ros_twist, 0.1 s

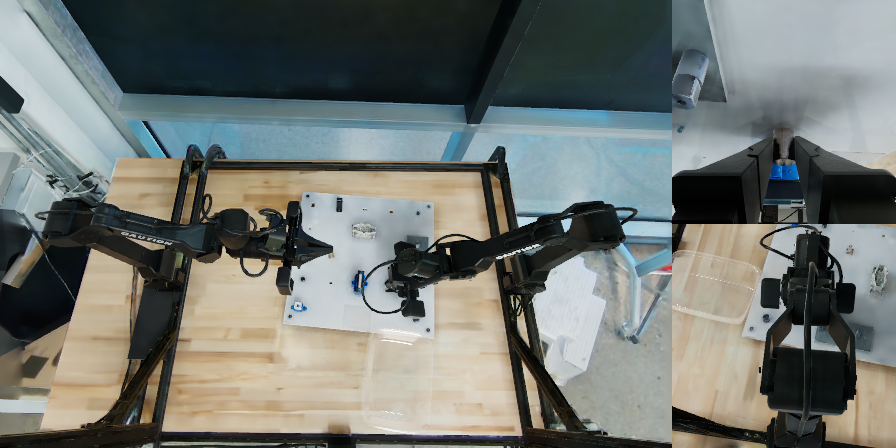R 338 18 43, 58 3 -81, -6 100 0, 16. Camera 476 298 1039, 0 -42 -91, -100 -1 0

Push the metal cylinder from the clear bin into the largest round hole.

twist: {linear: {x: 0.000, y: -0.001, z: -0.010}, angular: {x: 0.00, y: 0.00, z: 0.00}}
gripper: {position: 0.040}
